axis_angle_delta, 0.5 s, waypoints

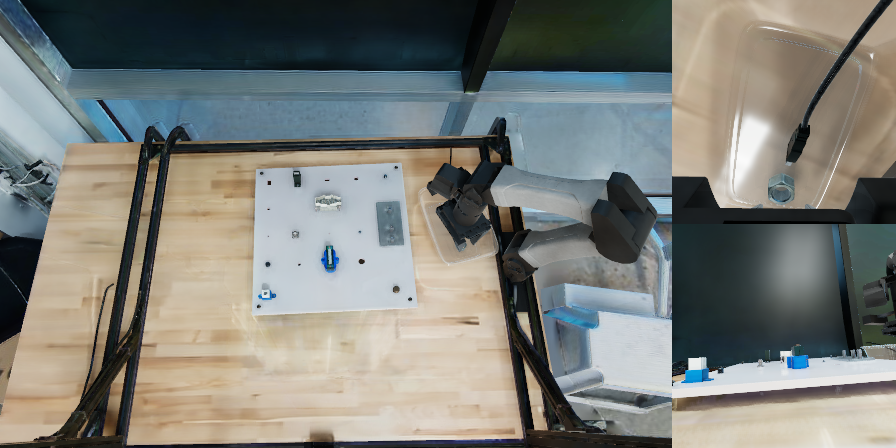R 114 -59 33, -1 0 -100, -90 -43 1, 36. Camera 423 319 1069, 0 -39 -92, -100 1 -1

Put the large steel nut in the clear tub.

position: 0.6 -0.4 0.6; rotation: -0.55 -0.78 0.30 1.3; gripper: 3.6
